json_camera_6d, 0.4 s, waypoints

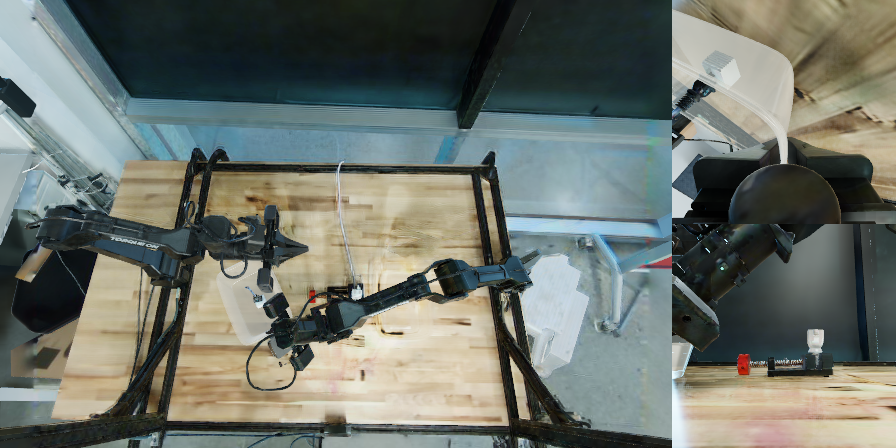R -166 278 951, -75 25 62, 41 90 14, 5. Camera 1036, 1 -41 -91
{"arm": {"position": [-0.166, 0.278, 0.951], "rotation": [0.521, -0.362, 0.773, 0.414, 0.899, 0.142], "gripper": 0.005}}

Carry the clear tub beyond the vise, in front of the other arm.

{"arm": {"position": [-0.166, 0.280, 0.956], "rotation": [0.525, -0.361, 0.771, 0.418, 0.898, 0.136], "gripper": 0.000}}
